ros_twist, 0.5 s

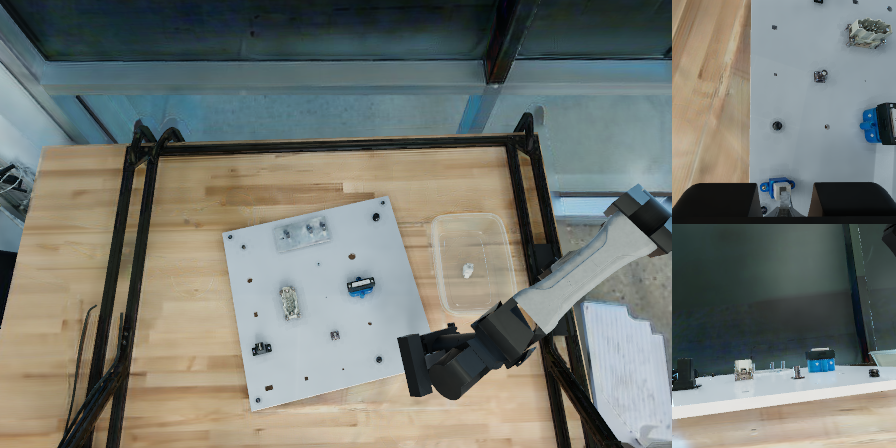R 284 135 106, 53 -10 -84, 19 -95 23, 6. Camera 443 283 1062, 1 -39 -92, -100 2 -1

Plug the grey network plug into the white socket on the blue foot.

twist: {linear: {x: 0.000, y: 0.000, z: -0.004}, angular: {x: 0.00, y: 0.00, z: -0.01}}
gripper: {position: 0.000}
